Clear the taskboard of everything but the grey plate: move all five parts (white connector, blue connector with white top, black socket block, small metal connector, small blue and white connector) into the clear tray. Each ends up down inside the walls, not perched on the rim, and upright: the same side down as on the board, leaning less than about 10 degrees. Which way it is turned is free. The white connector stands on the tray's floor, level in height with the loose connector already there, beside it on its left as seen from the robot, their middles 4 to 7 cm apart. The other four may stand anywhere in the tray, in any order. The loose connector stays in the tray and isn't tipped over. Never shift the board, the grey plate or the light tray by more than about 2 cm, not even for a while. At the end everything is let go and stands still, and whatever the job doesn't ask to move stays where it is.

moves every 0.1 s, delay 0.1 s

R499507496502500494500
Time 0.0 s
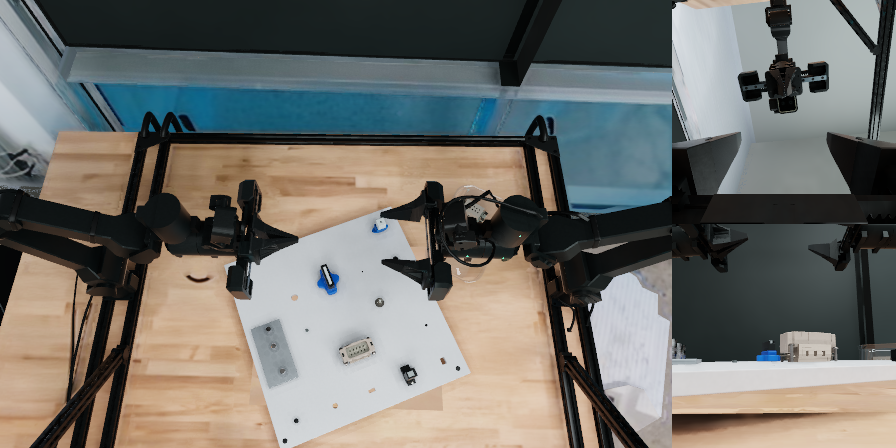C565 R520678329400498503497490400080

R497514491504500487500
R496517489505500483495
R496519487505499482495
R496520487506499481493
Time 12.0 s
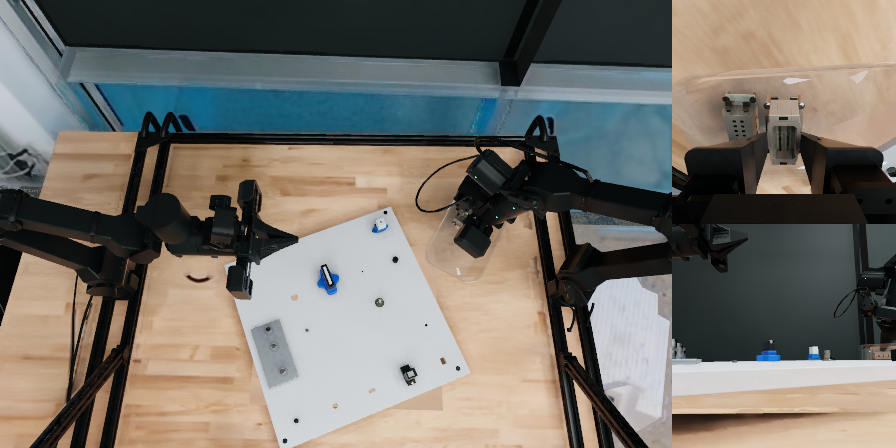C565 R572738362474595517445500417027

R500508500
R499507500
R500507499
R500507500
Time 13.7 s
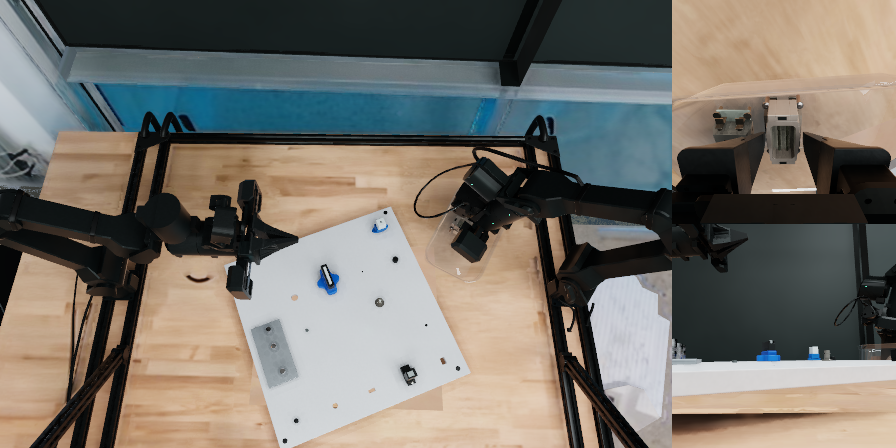C565 R572744362474595517444500417034

R498473498
R496464496500498499500
R488467490501496498500
R481474483501494497500
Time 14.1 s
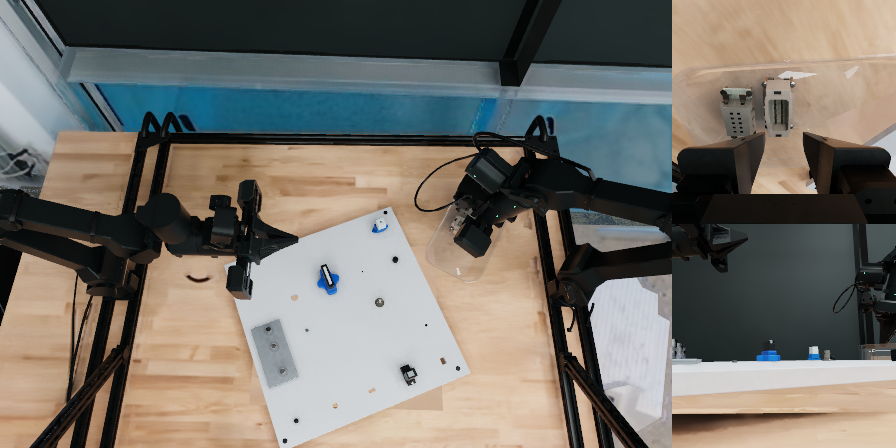C565 R571733360475595516446500416034

R476484479501492497500
R475491478501492496500
R473496477501490496500
R473498477501489496500
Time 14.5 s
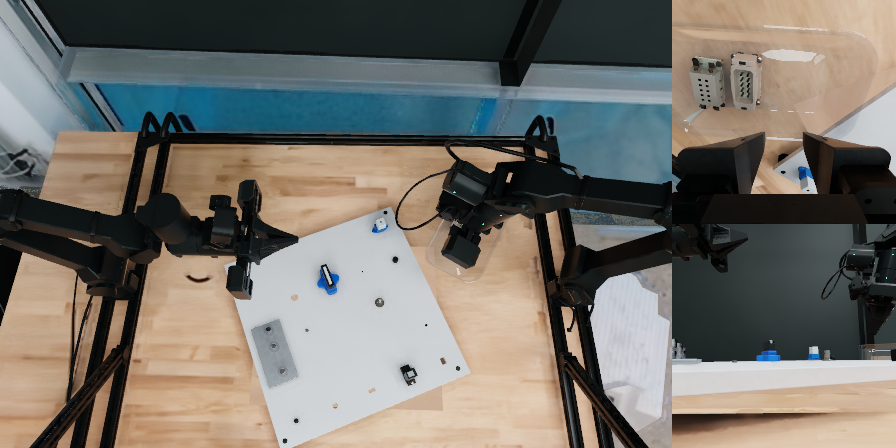C565 R561728352478596515456504410034

R474500476500486494500
R475500477500484493500
R477499480500482493500
R480500482500482493500
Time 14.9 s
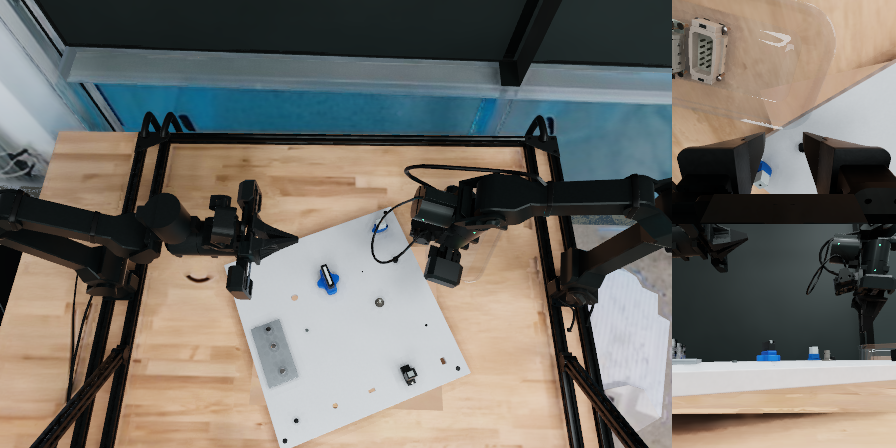C565 R551728343484598511475507403034

R483499484500483494500
R485500485500484494500
R482500484499483494500
R480502483498481493500
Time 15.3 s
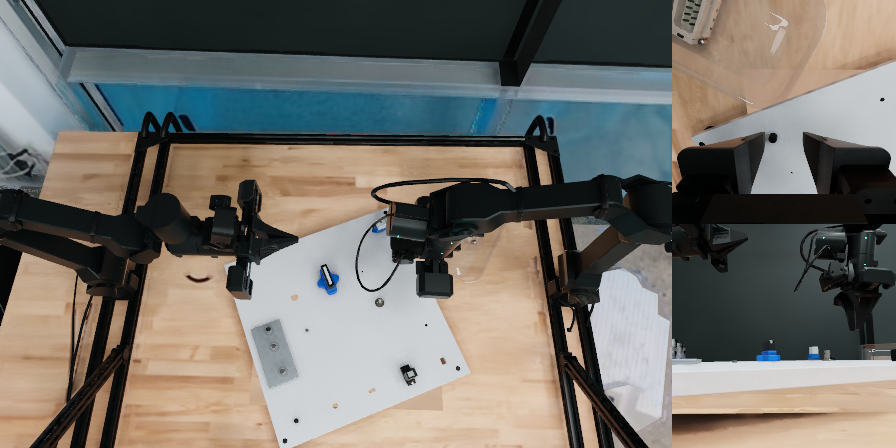C565 R544728337491599508499507400034

R478504480498481494500
R476507478498482495500
R477508479498486496500
R480508483498491497500
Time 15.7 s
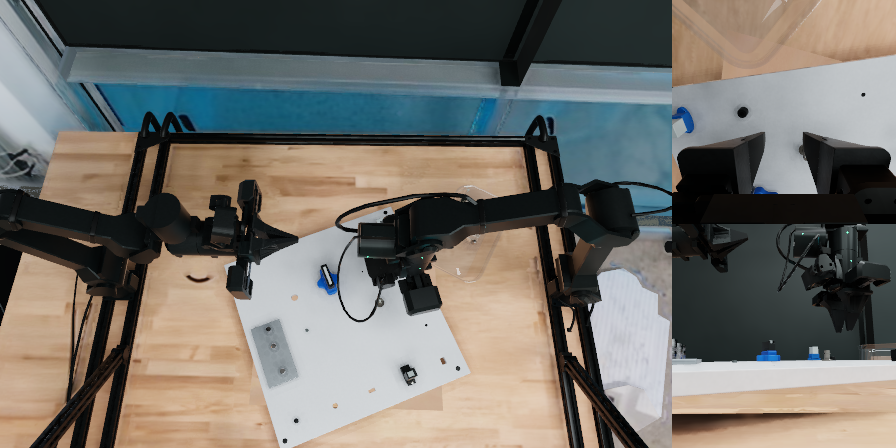C565 R534730330497600503524503403034

R484507486499493498500
R492504493500496499500
R494504494
R493505494500499500500
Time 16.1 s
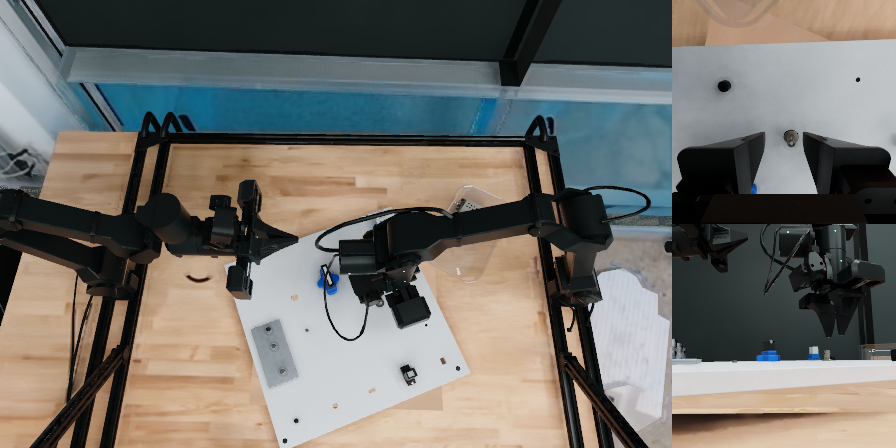C565 R529733325500600501532501405034

R492506493
R493504494500498500500
R495503495
R496503497
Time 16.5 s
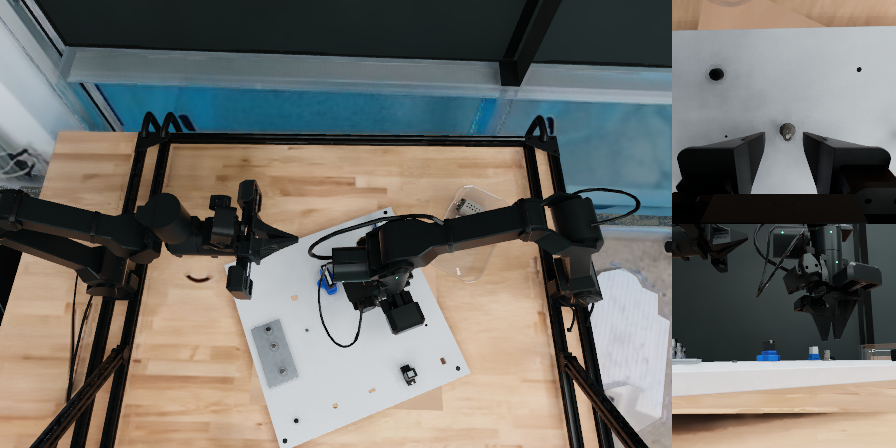C565 R527734323500600501534501406034

R495503496
R495503496500499500500
R495501497
R497501498
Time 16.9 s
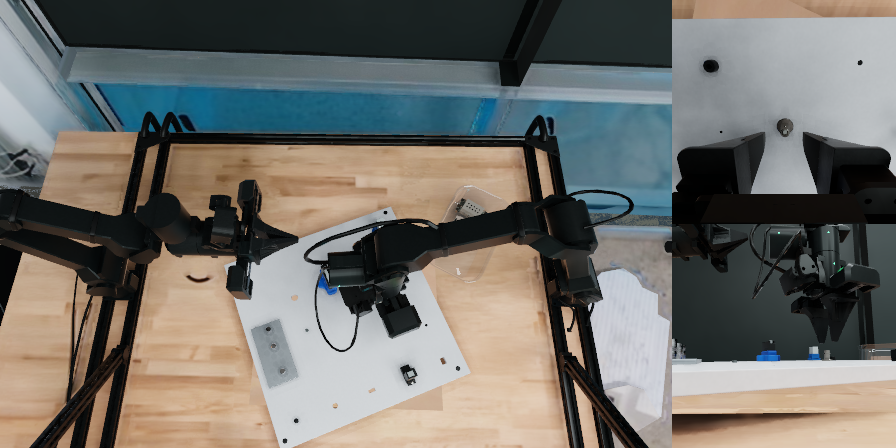C565 R525736322500600501535501406034

R499500499
hold
hold
hold
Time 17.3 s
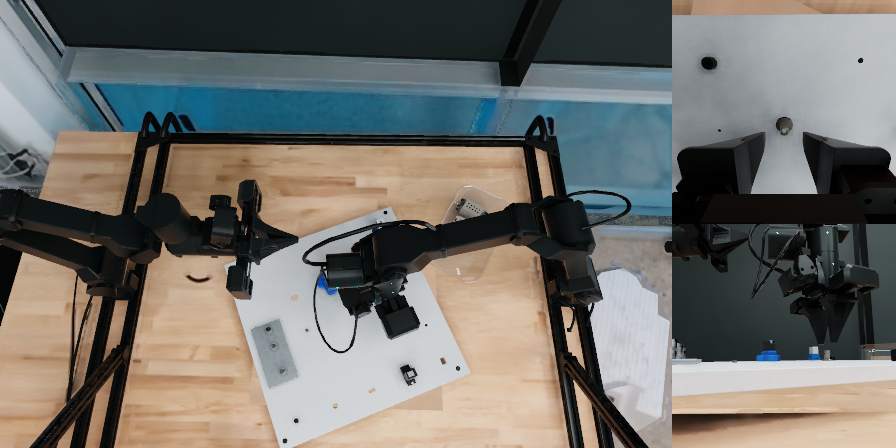C565 R525736321501600501535501406034

hold
R499504499
R500509499
R499511499
R500513500
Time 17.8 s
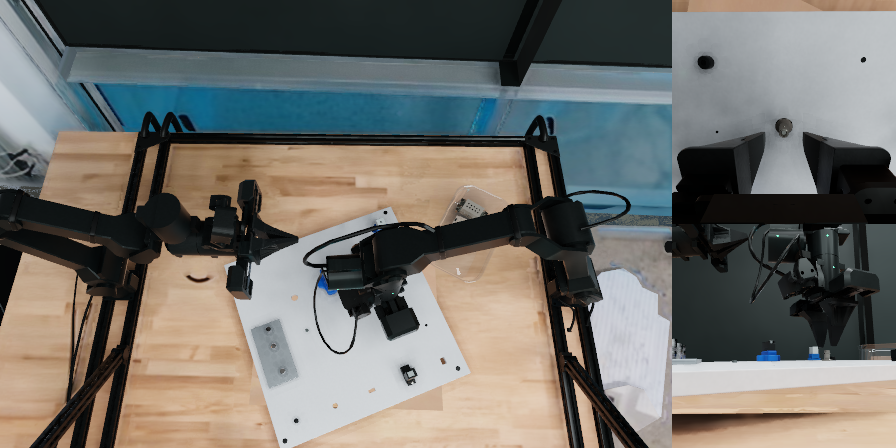C565 R524738321500600501535501406034

R500510500500500499491
R500508500500500499491
R500504500499500500470
R500502500499500500474
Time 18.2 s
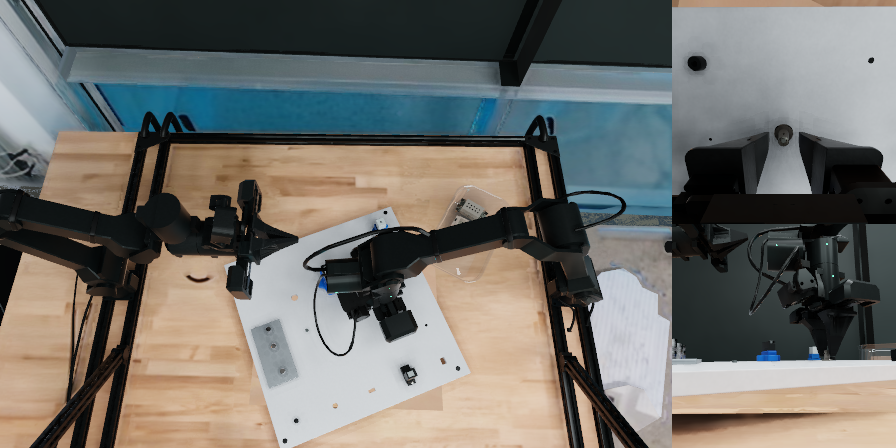C565 R524742321501600501535501406021

R501494499500500500486
R500486500500500500486
R499470501500500500486
R500458500
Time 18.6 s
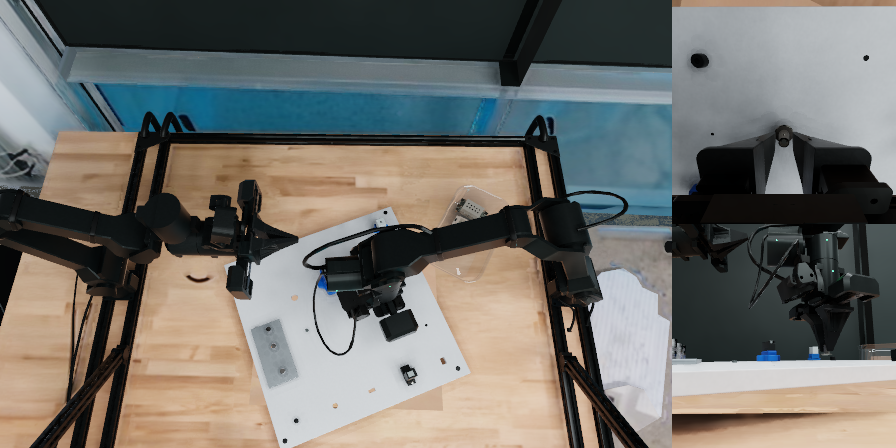C565 R524739321500600500535500406015

R501471501
R500490500
hold
hold
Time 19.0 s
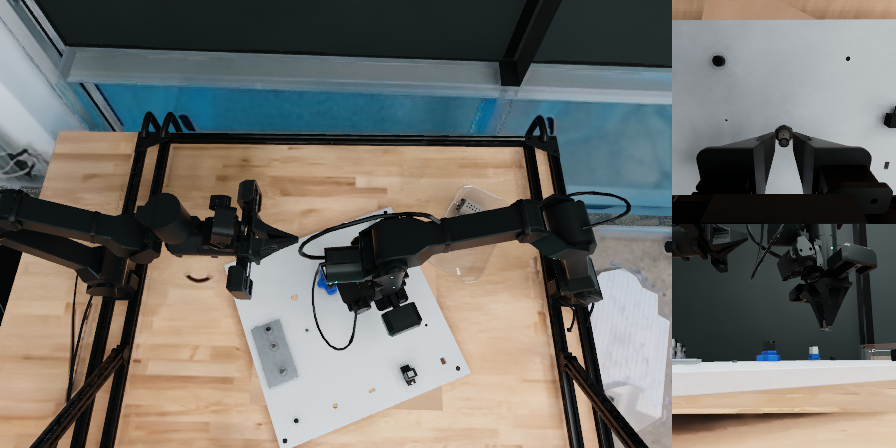C565 R524729321501600500535500406015

hold
R512500506500506500490
R523498512500512501490
R530497515500517501490
R532497514500517500490
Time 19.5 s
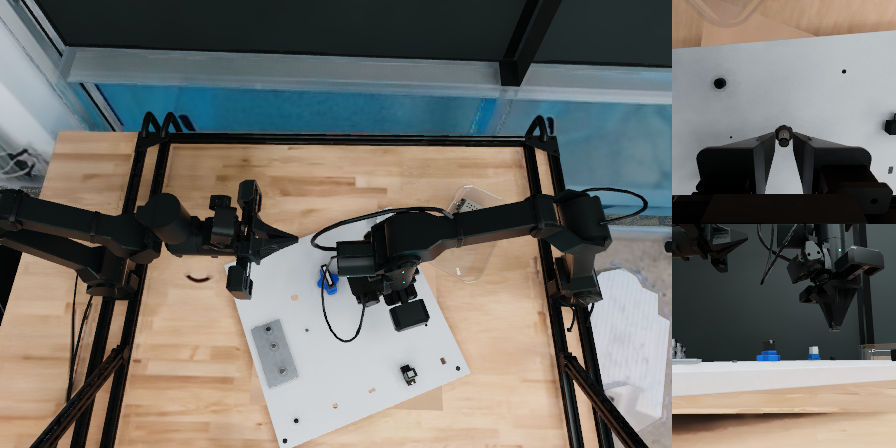C565 R531728323501600500525500403015

R532499514500518500490
R530498515500519500490
R526499513500518500490
R523499511500516500490
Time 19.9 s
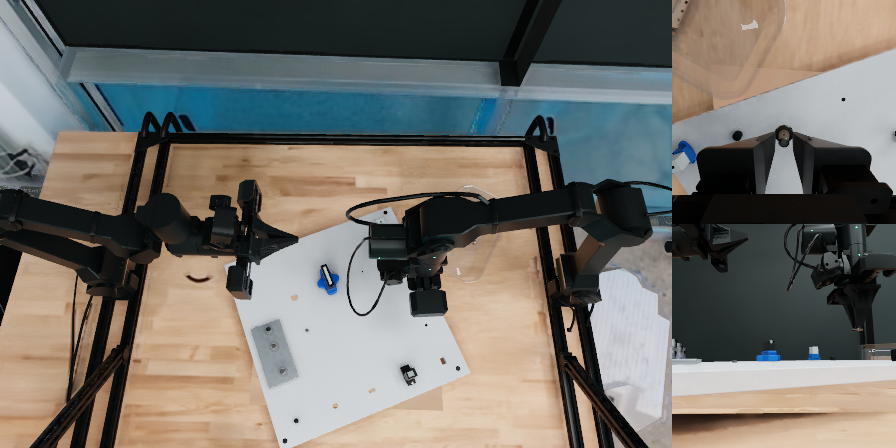C565 R543727329501600500500500400015

R526500511500515500490
R530500514500515500490
R532501515500513500490
R532501515500512500490
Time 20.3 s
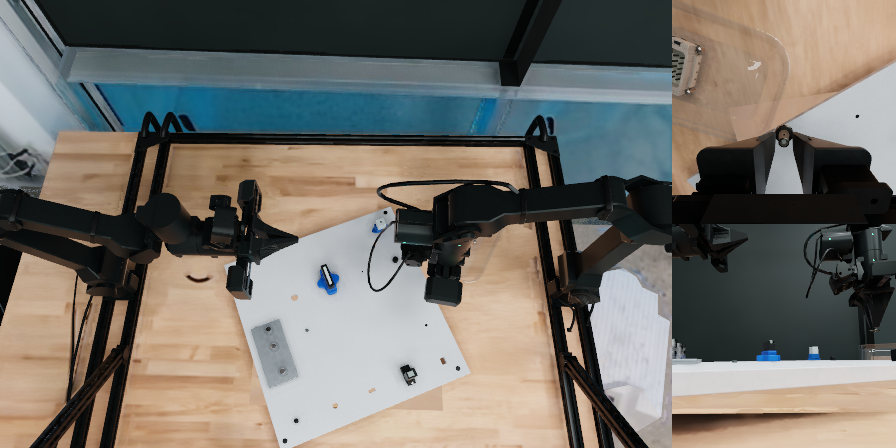C565 R554727334501600500479500402015

R531505515500511501490
R530509515500510500490
R521519511500507500490
R514526506500505500490
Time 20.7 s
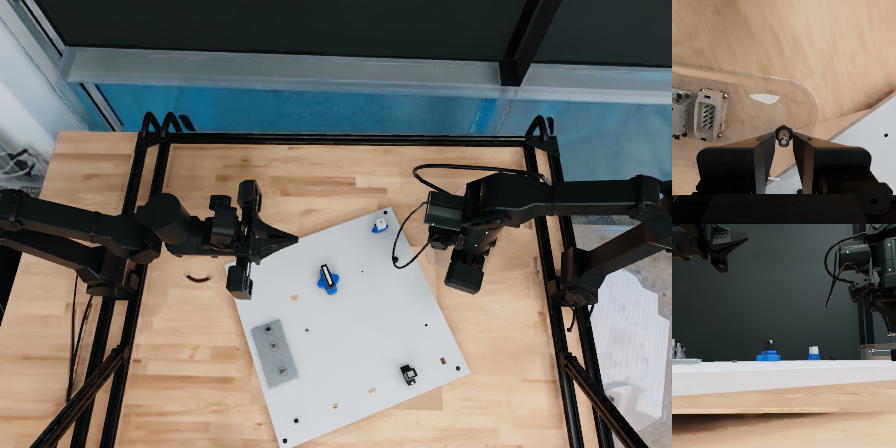C565 R567730339501600500465500406015

R507518502
R502515501
R499518501
R500519500
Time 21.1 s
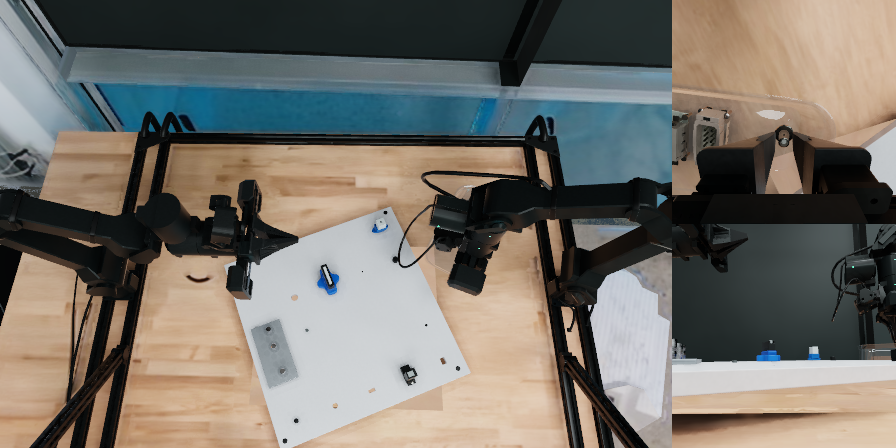C565 R569738340501600500462500407015

R500513500
R499510501
R499509500
R500509500
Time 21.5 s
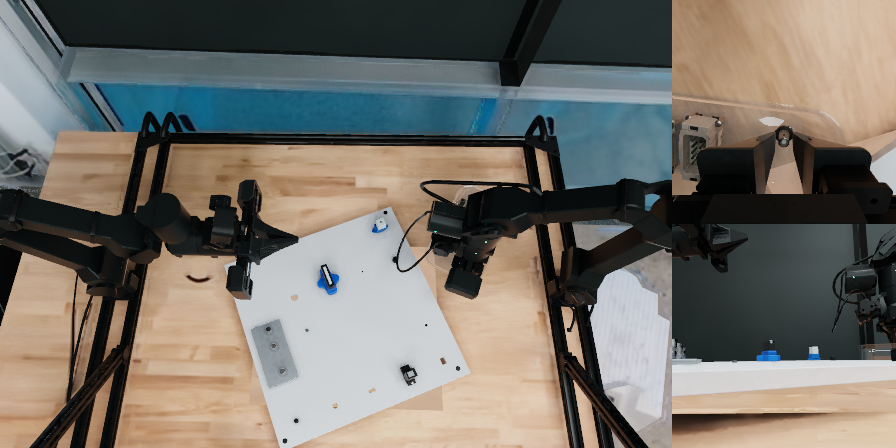C565 R569743340501600500462500407015

R500507500
R500507500
R500506500
R500505500
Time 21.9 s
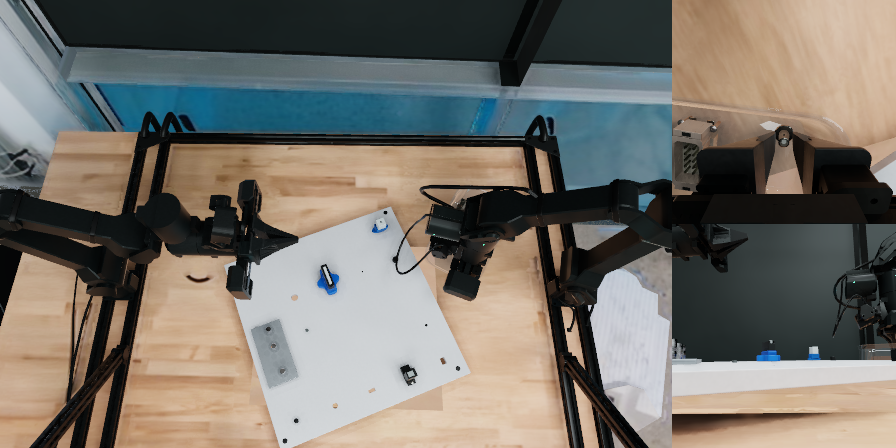C565 R569746340501600500462500407015

R500504500
R499504500
R500502500
hold
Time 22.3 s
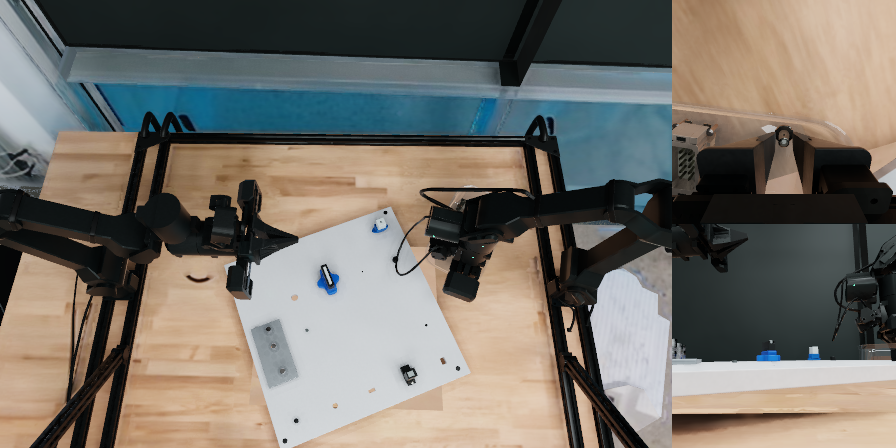C565 R569748340501600500462500407015

hold
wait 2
R500500500500500500514
R499501500500500500507
R500500500500500500505
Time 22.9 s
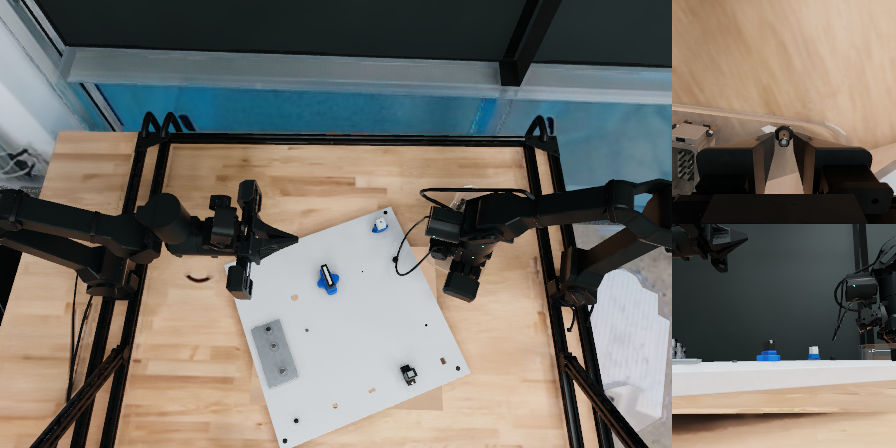C565 R569748340501600500462500407016

hold
R500493500
R500487500
R499473500
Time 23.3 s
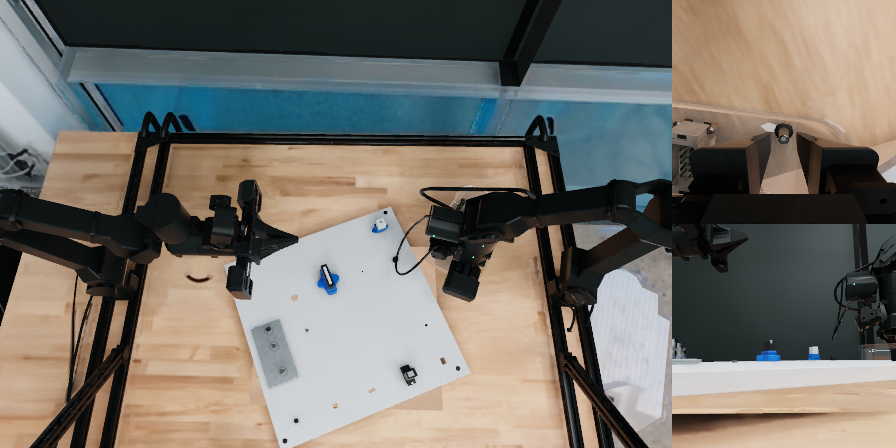C565 R569746340500600500462500407022

R500462499
R495461492500498501500
R492466484500496500500
R487477477500495500500
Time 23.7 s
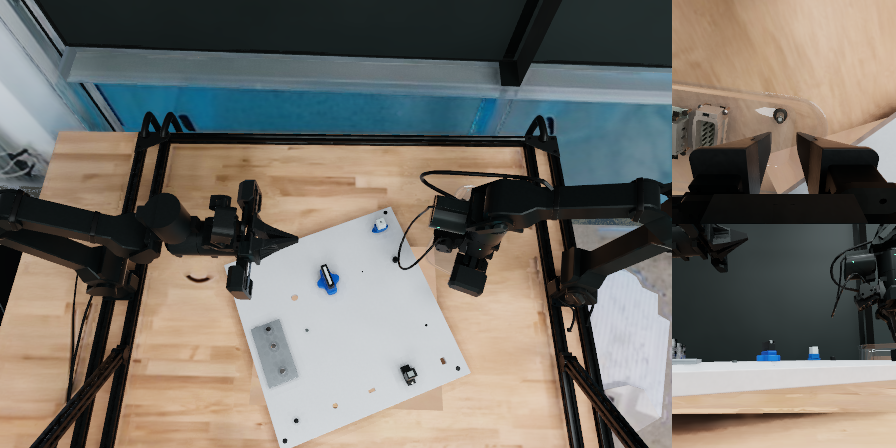C565 R569734339501600500463500407022

R486486473500494500500
R485494471500493500500
R483497470500493500500
R483500470500491500500
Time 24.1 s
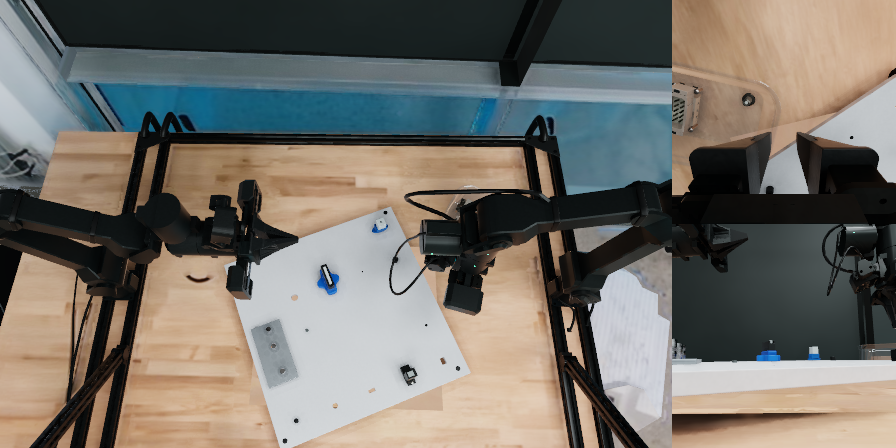C565 R562728328500600500473500404022

R483500470499489500500
R483500470500486500500
R484500470500485500500
R485500473500484500506
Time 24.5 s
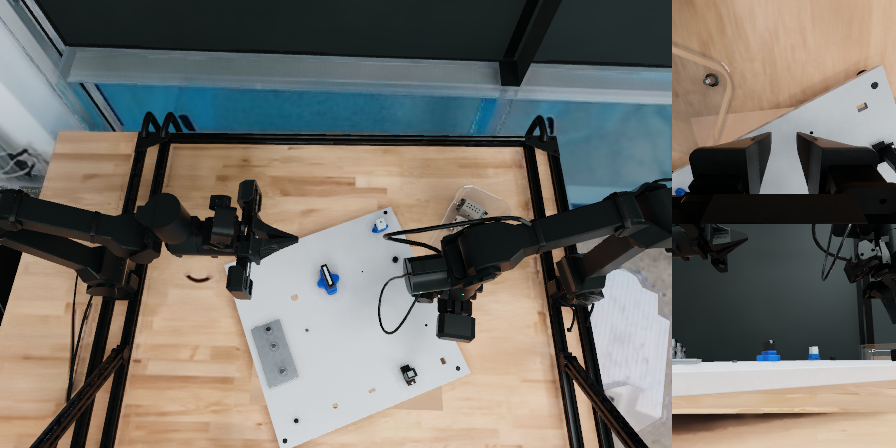C565 R556728317500600500486500401022

R486499476500484500506
R486500474500483500507
R484500472500482500500
R483501471500484500505
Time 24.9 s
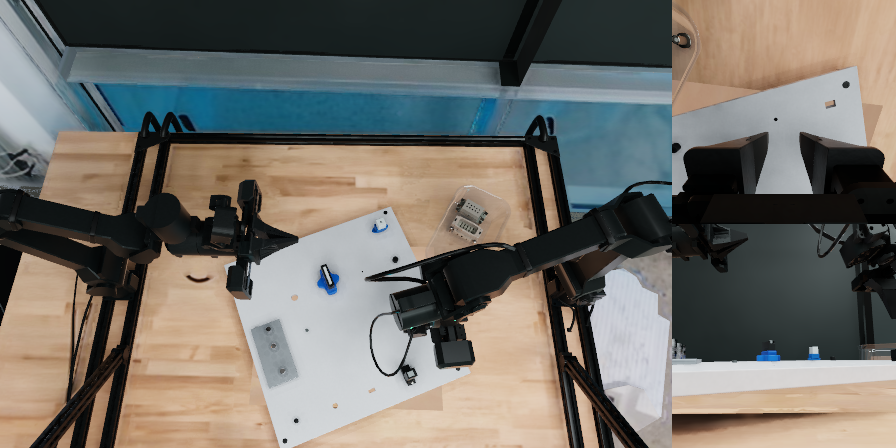C565 R549728305501600501512500401029

R483501471500485500500
R485502473500489500500
R487503477499492500500
R489502481499494500500
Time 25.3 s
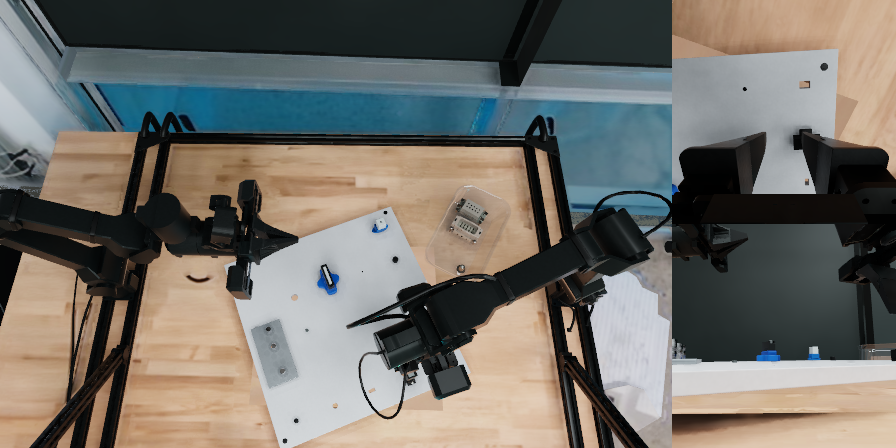C565 R542728294501600501531501405032

R494502490500497500500
R495501492500498500500
R494502491
R494502490
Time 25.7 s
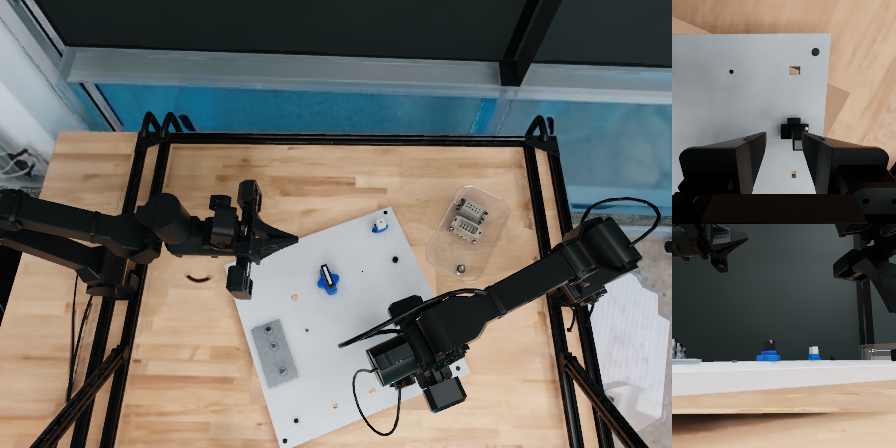C565 R539729290501600501535500406032

R496501492500499500500
R497501494
R497501494500498500500
R497501495
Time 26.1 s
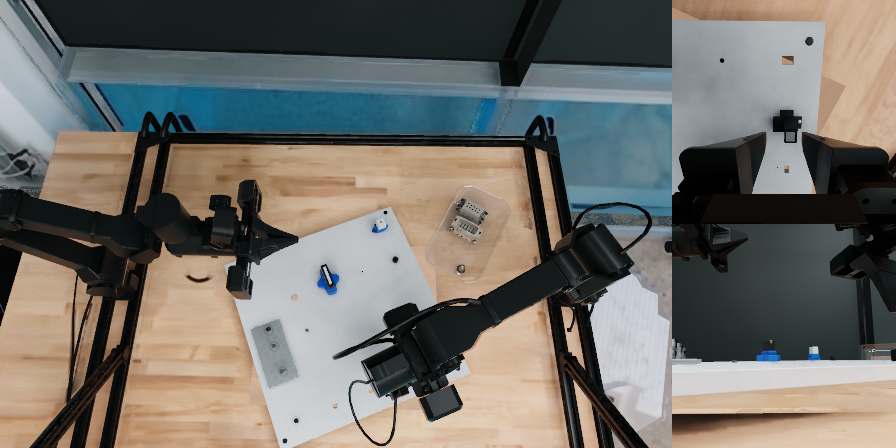C565 R538730287501600501536500407032

R498501495
R497501496
R498500497
hold
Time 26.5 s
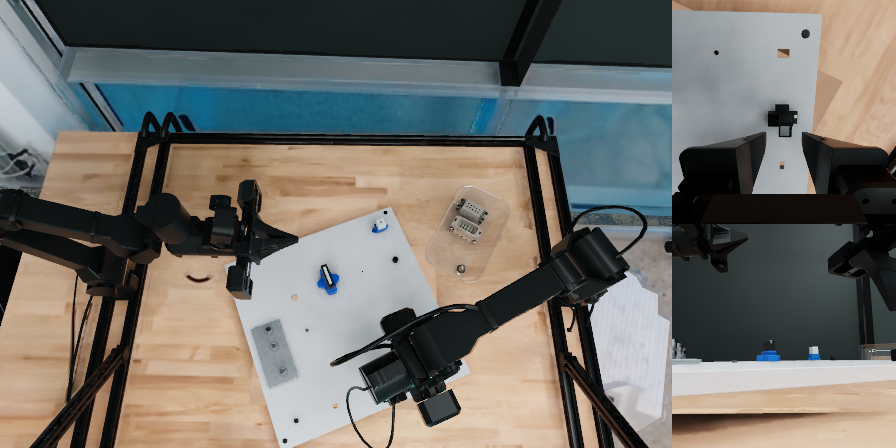C565 R537730285500600501537500407032

hold
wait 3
R499506500
R501513499
R501519499
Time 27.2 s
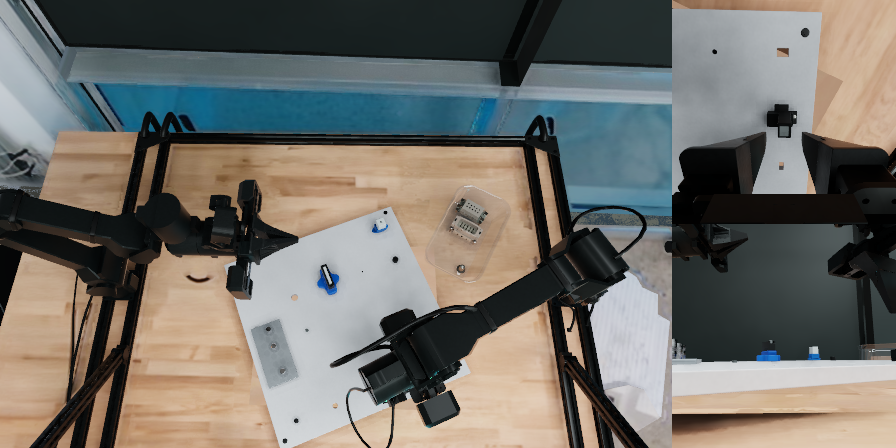C565 R537732285500600501537500407032

R500518499
R501514500500499499491
R500508500500499500491
R500504499500500500470
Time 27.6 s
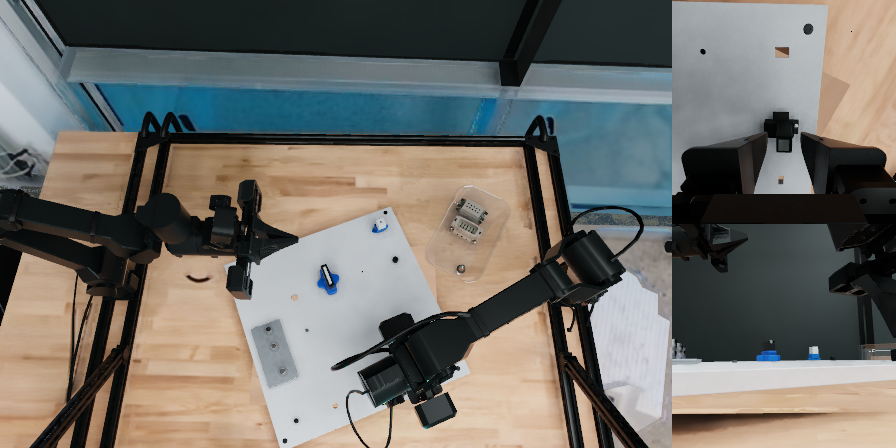C565 R537738285501600501537500407028

R500503500500500500475
R500494501500500500488
R500486501500500500488
R502476505500500500488
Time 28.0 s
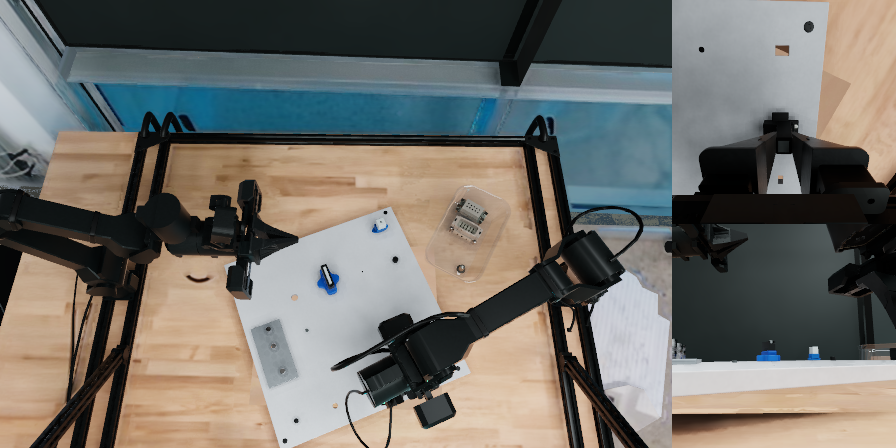C565 R536737285500600500538500407013

R505471511
R511470522
R516473530
R511484521
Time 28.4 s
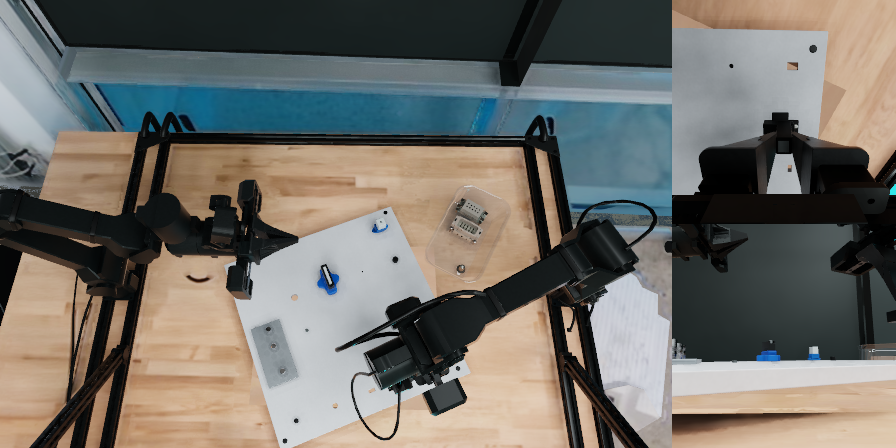C565 R540726291501600501537500407013

R504495507
hold
hold
hold
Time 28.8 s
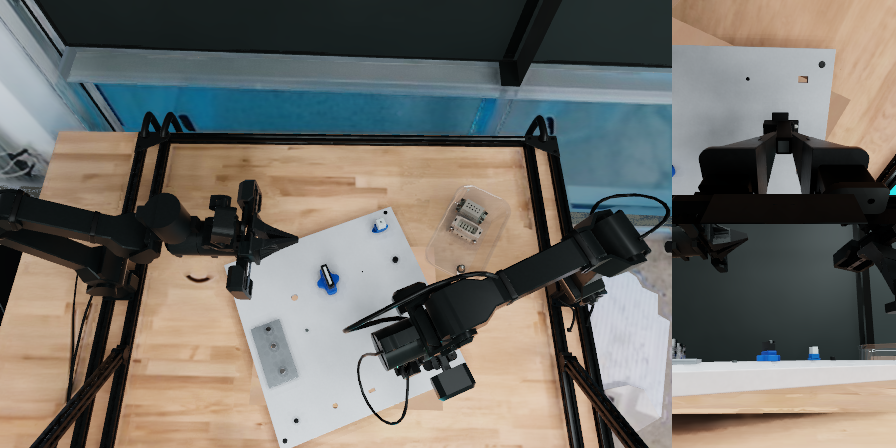C565 R542723294501600501538500407013

hold
R506501511500505500490
R512501522500511501490
R515501530500515500490
R515501532500516500490
R516501531500517500490
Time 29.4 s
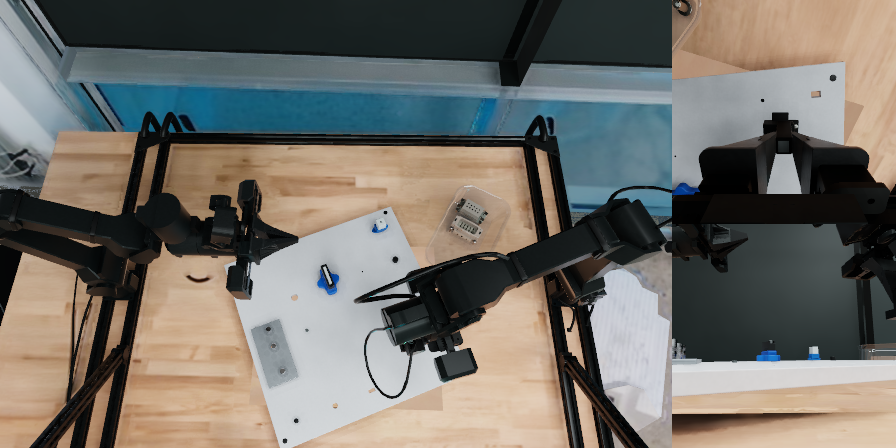C565 R546723301501600500526500403013

R516501530500517500490
R515500531500518500490
R515500530500519500490
R514501527500518500490
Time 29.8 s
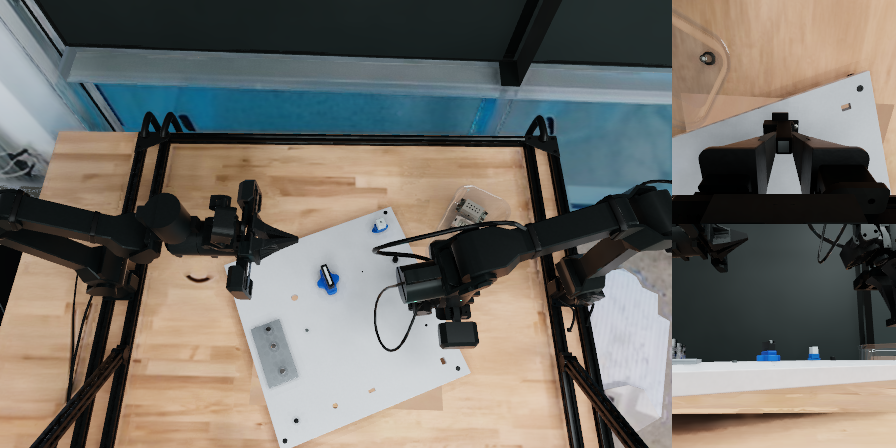C565 R553724315501600500499500400013

R513500524500516500490
R513500525500515501490
R515500530500516500490
R516500531500514500490
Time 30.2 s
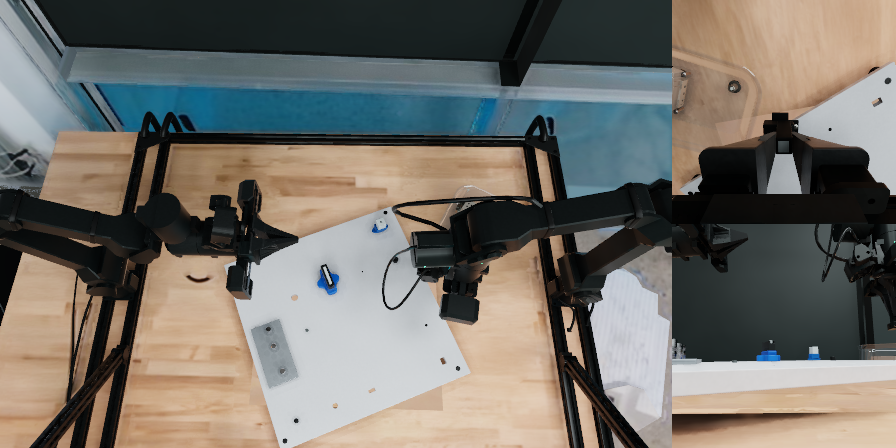C565 R559724326501600500476500403013

R516499531500512500490
R516501531500510500490
R515501531500509501490
R515505530500508500490
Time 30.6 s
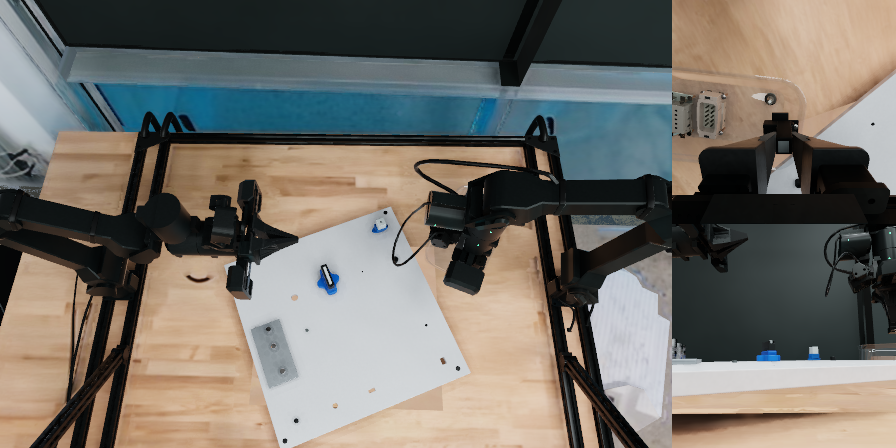C565 R565724337501600500461500408013

R515510528500507500490
R511519521500505500490
R506524514501503501490
R503517506
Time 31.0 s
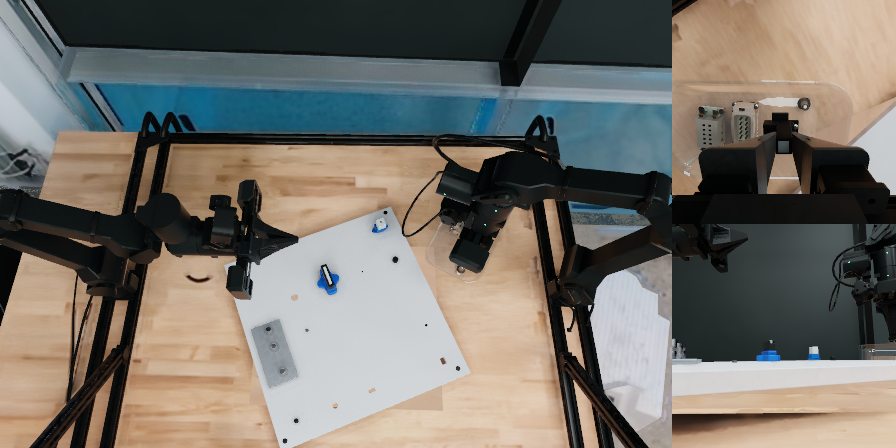C565 R571729348500600500451500413013

R501516502
R499517500
R499518500
R500512501
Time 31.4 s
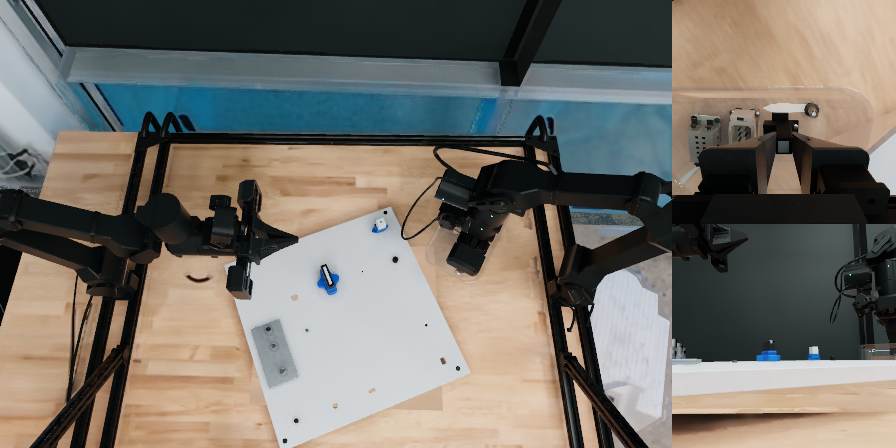C565 R572737349500600500450500413013

R500510501
R501510500
R499508500
R500506500
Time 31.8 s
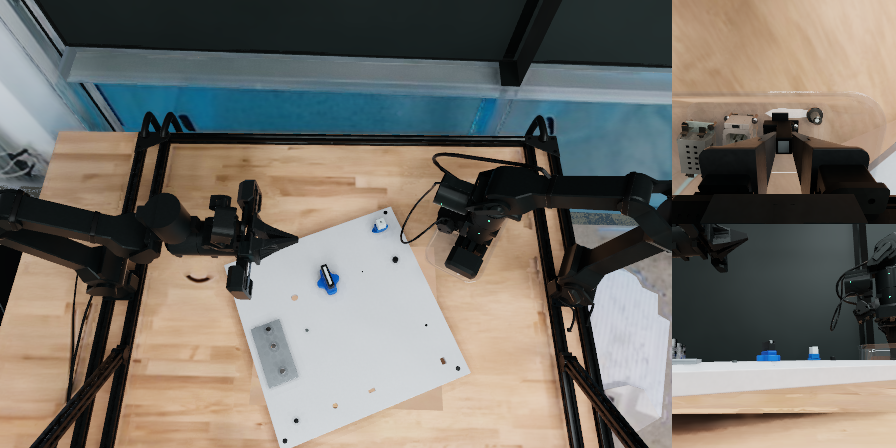C565 R572741349500600500450500413013

R501507500
R500507500
R500504501
R499503500
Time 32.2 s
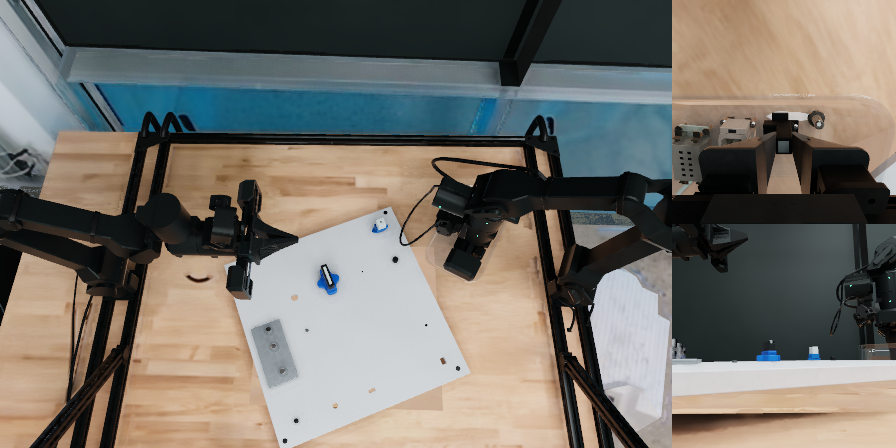C565 R572743349500600500451500413013

R500503500
R500502500
hold
hold
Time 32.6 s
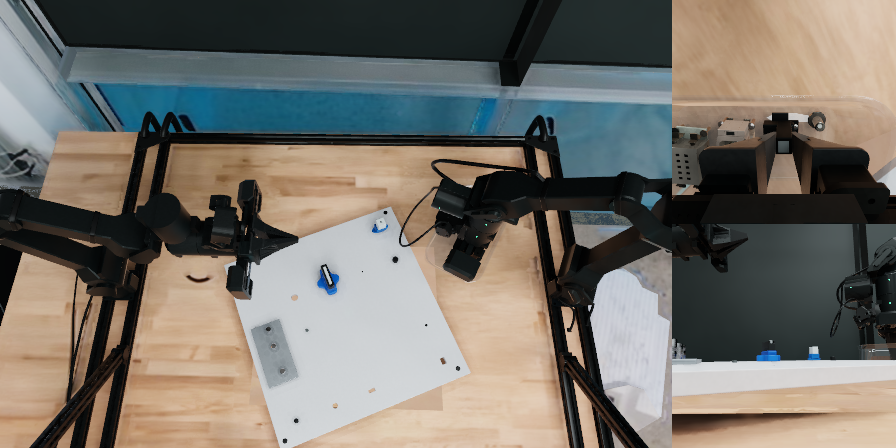C565 R572744349500600500451500413013

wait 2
R500501500500500499514
R499501500500500500507
R500500501500501500505
hold
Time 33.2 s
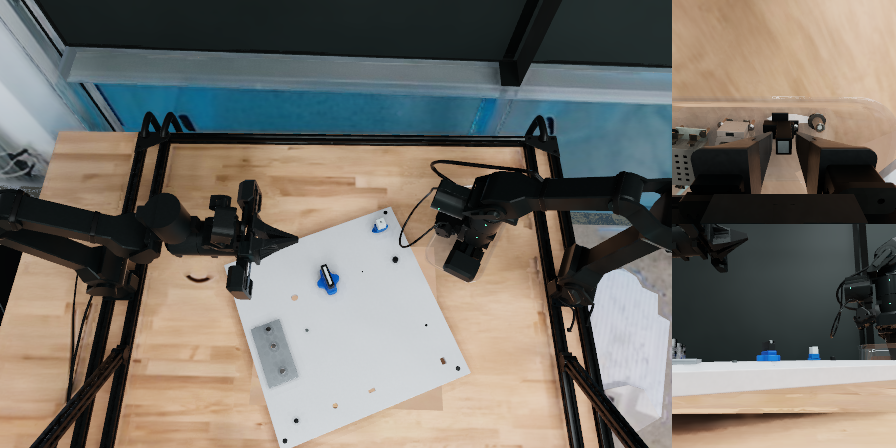C565 R572745349501600500451500413021

R500493500
R500486499
R499473500
R499463499
